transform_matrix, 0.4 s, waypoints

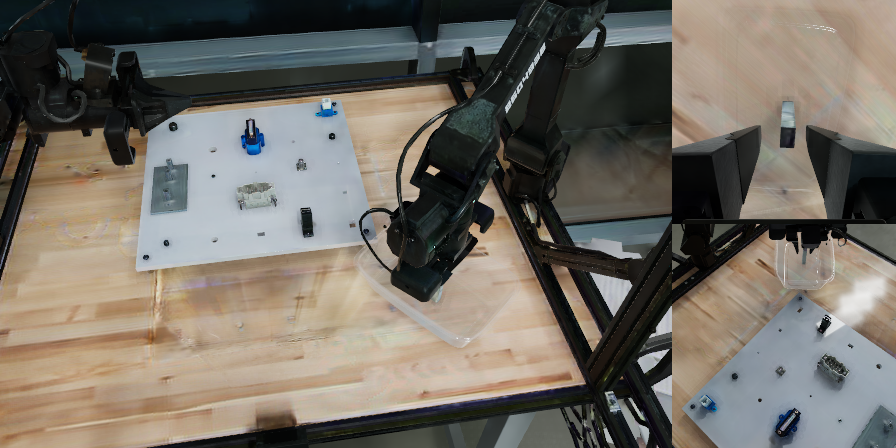R 207 190 53, -1 -1 -100, 72 69 -2, 31. Camera 431 701 759, -9 -67 -74, -99 14 0
matrix: -0.693 0.721 -0.014 0.207 0.721 0.693 -0.007 0.190 0.005 -0.015 -1.000 0.053; gripper: 0.031

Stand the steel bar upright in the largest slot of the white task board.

matrix: -0.696 0.718 -0.016 0.206 0.718 0.696 -0.011 0.191 0.003 -0.020 -1.000 0.049; gripper: 0.000
